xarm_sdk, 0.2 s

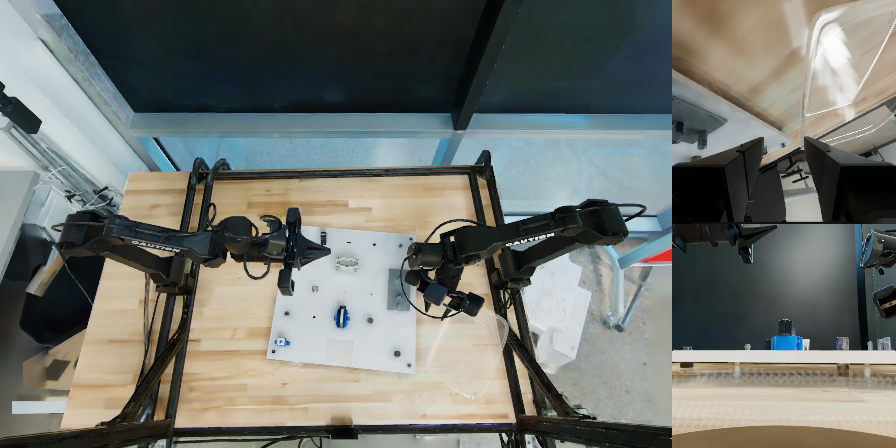R 222 106 89, 15 58 -80, -78 57 27, 38. Camera 462 299 1022, 1 -43 -90, -100 1 -2
arm.set_servo_cartesian([222.2, 106.2, 89.3, 161.3, 32.5, -136.3])
arm.set_gripper_position(403)

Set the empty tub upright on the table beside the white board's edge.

arm.set_servo_cartesian([214.6, 106.8, 89.2, 160.0, 31.1, -136.0])
arm.set_gripper_position(406)
